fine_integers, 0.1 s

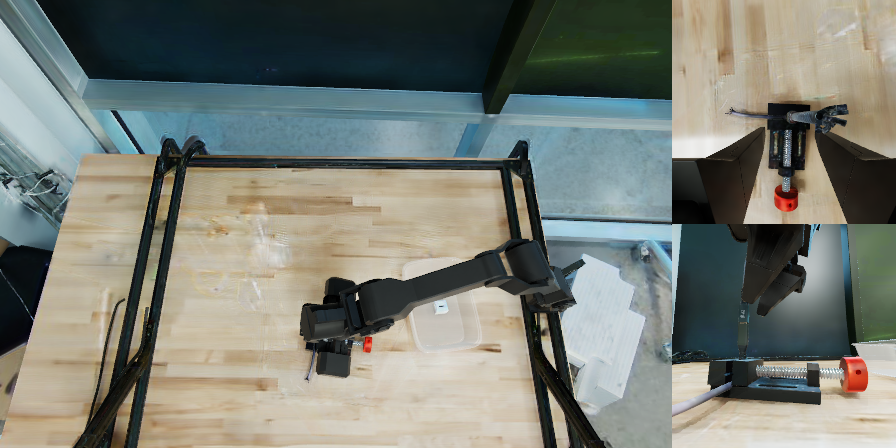R 496 99 102, 39 -3 -92, -8 -100 0, 45. Camera 474 298 1056, 0 -42 -91, -100 -1 1
49618,9913,10181,30575,-1280,6318,4461

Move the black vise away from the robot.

47170,10438,8097,30466,-1534,6665,4436
